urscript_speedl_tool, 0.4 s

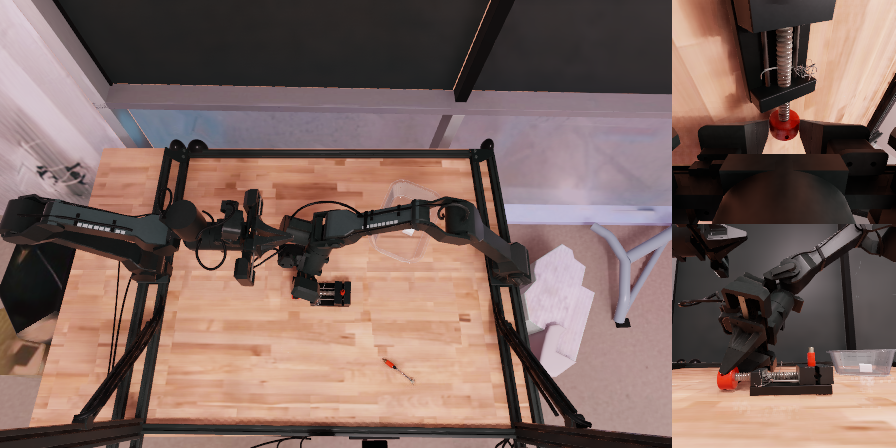R -67 1001 256, -39 77 -51, -2 -56 -83, 32. Camera 1025, 3 92 40, 100 -3 0

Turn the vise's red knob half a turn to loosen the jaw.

speedl(in_tool([0.001, 0.002, 0.002, 0.36, 0.02, -0.13]), a=5)
rq_move(105)
